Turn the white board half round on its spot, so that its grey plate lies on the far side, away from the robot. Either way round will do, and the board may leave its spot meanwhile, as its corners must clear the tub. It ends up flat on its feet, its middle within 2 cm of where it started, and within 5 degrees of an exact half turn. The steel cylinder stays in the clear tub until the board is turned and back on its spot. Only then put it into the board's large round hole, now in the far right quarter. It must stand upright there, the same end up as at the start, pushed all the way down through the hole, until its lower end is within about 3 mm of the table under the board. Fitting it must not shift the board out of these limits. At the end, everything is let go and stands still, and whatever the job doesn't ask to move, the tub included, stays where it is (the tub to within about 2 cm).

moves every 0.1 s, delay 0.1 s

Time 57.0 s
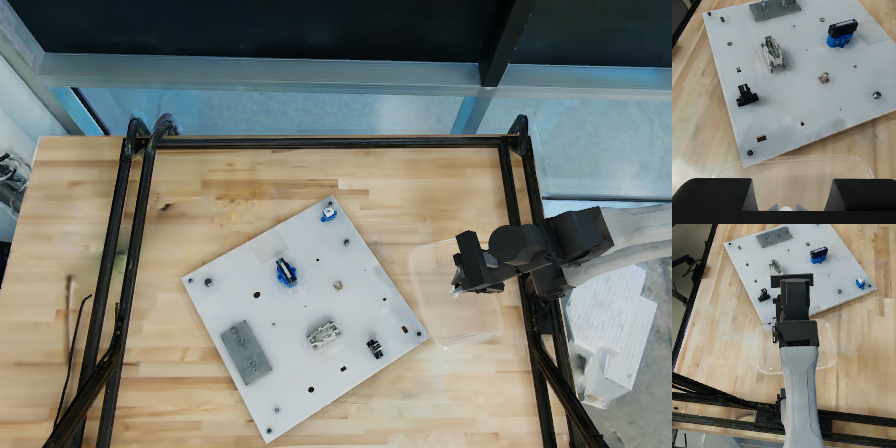C567 R560734314431571487482501598013

R499499499
R499499499
R499499499
hold
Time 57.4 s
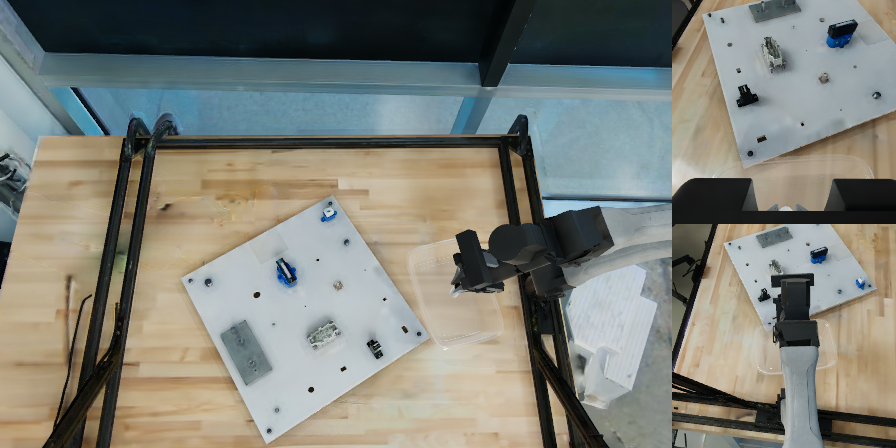C567 R560734314431571486482501598013

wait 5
R489494500500501501490
R479489500
R459485500501502500490
R444483500501502500490
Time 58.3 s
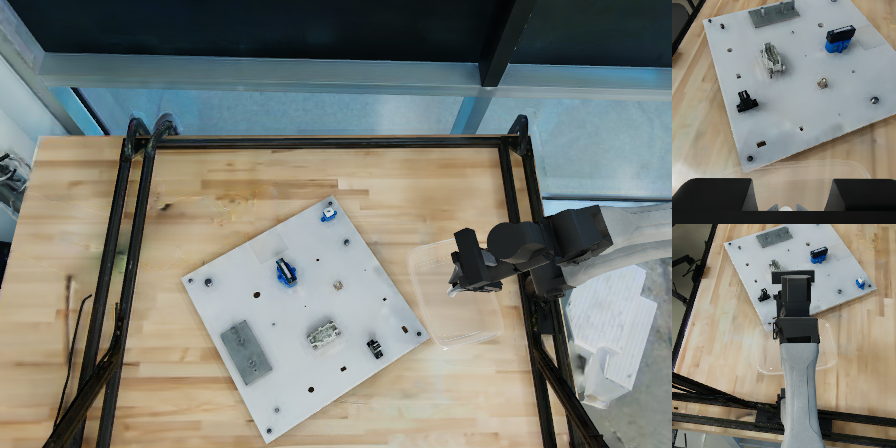C567 R557731314430571487483501598013

R432487500501502499490
R426489501501503500490
R424490501
R422492501500502502490
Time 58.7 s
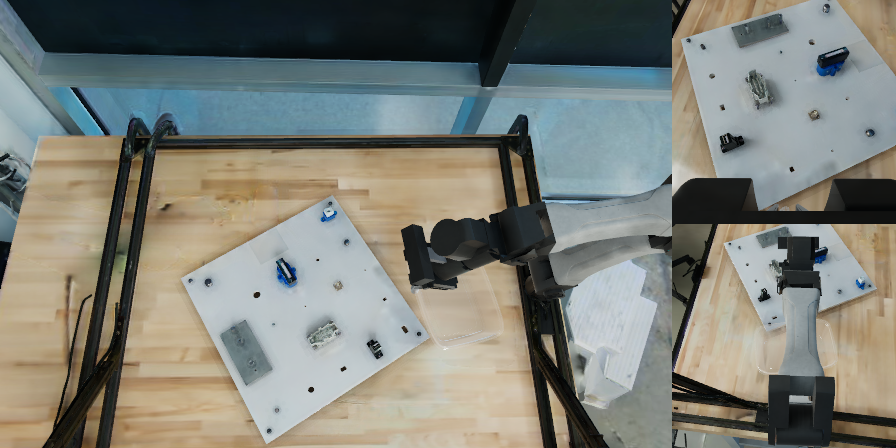C567 R536729315434575490486501599013

R423498501501503501490
R424502501501503499490
R426507501501503499490
R427510503501504498490
